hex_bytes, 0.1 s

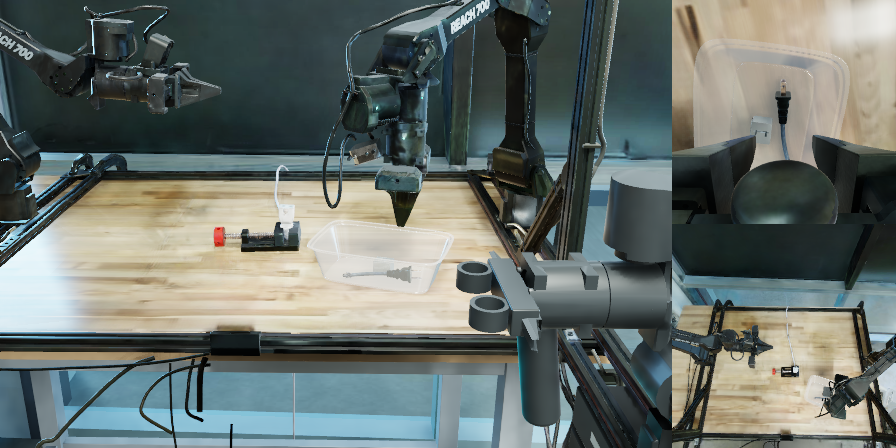R 103 350 1009, 0 100 0, -21 0 -98, 44. Camera 463, 0 34 94, 100 0 0

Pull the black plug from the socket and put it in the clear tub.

8008087E38037D38045FB
